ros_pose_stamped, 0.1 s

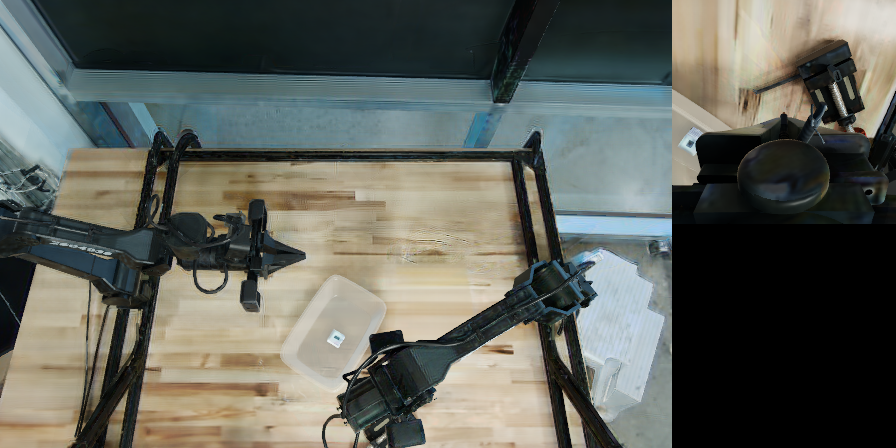R 375 207 117, 2 0 -100, -16 99 0, 6. Camera 474 298 1051, 1 -42 -91, -100 -1 0
pose: {position: {x: 0.3749, y: 0.2071, z: 0.1174}, orientation: {x: -0.082, y: 0.997, z: 0.001, w: 0.009}}
gripper: {position: 0.0055}

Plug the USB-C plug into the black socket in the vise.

pose: {position: {x: 0.3703, y: 0.2129, z: 0.1160}, orientation: {x: -0.096, y: 0.995, z: 0.001, w: 0.007}}
gripper: {position: 0.0000}
